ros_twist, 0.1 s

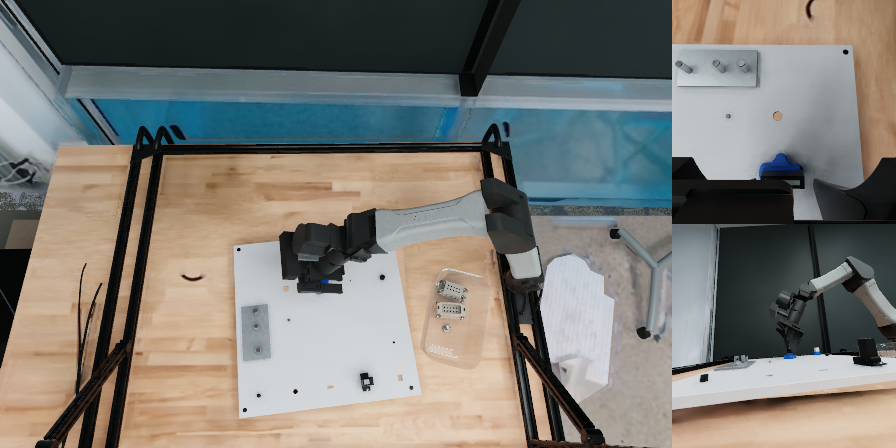R 458 0 63, 46 5 -89, 11 -99 0, 68. Camera 446 308 1057, -2 -40 -92, -100 1 1

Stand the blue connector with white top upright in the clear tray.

twist: {linear: {x: 0.007, y: 0.000, z: -0.002}, angular: {x: 0.00, y: 0.00, z: 0.00}}
gripper: {position: 0.067}
